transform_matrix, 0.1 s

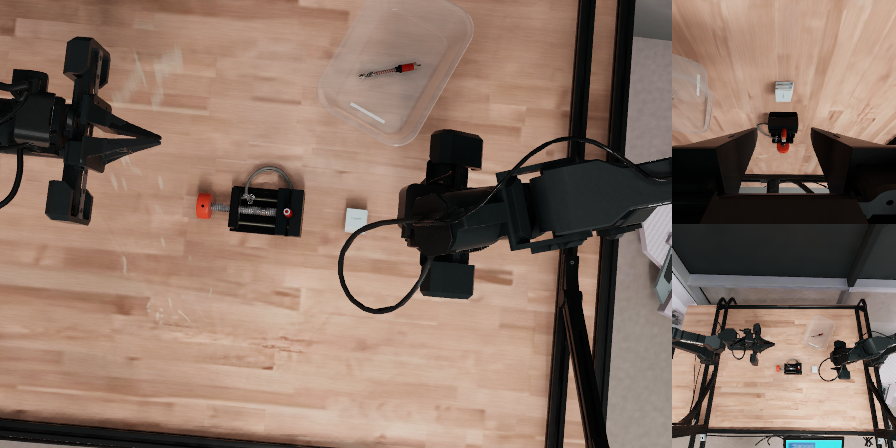R 250 50 139, 50 0 -86, -2 100 0, 51. Camera 336 136 1054, 1 -7 -100, -100 -10 0
matrix: -0.864 -0.017 0.504 0.250 -0.016 1.000 0.005 0.050 -0.504 -0.004 -0.864 0.139; gripper: 0.051

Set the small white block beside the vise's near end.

done
